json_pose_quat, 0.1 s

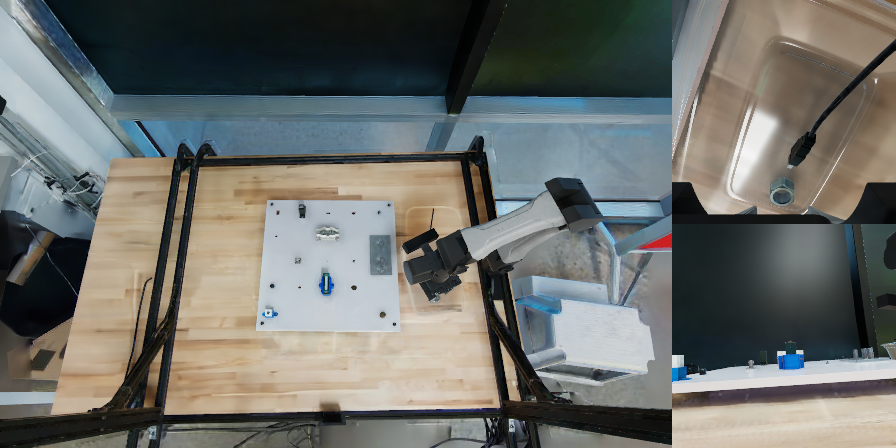R 169 91 41, 1 0 -100, -90 -45 -1, 44. Camera 439 317 1078, 0 -39 -92, -100 2 -1
{"arm": {"position": [0.169, 0.091, 0.041], "rotation": [0.002, -0.850, 0.527, -0.002], "gripper": 0.044}}

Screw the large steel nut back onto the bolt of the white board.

{"arm": {"position": [0.167, 0.091, 0.039], "rotation": [0.001, -0.850, 0.527, -0.003]}}
